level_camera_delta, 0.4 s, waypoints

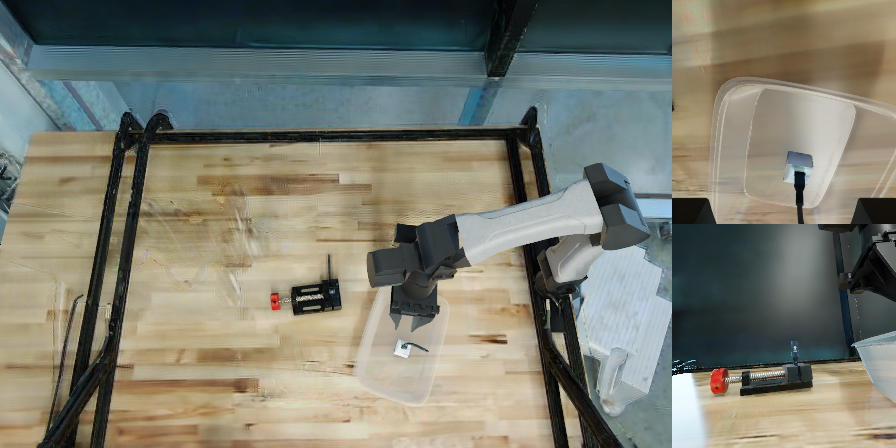R 126 957 209, -8 99 -12, 99 7 -13, 26. Camera 1067, 0 92 40, 100 0 0

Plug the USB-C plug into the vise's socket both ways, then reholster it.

R510517501498504492499
